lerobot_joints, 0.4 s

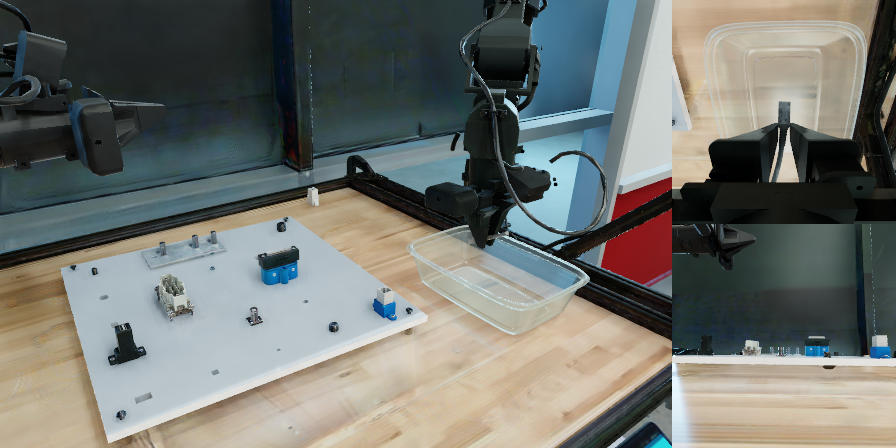R joints 38 71 45 -62 -2 -51, 147 119 88, 0 5 -100, -100 2 0, 12. Camera 699 557 402, -52 -76 -40, -83 56 0
{"j1.pos": 37.7, "j2.pos": 71.5, "j3.pos": 45.1, "j4.pos": -61.7, "j5.pos": -2.0, "j6.pos": -51.4, "grip.pos": 14}

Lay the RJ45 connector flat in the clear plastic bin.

{"j1.pos": 47.1, "j2.pos": 81.7, "j3.pos": 42.5, "j4.pos": -56.9, "j5.pos": 5.4, "j6.pos": -41.4, "grip.pos": 0}
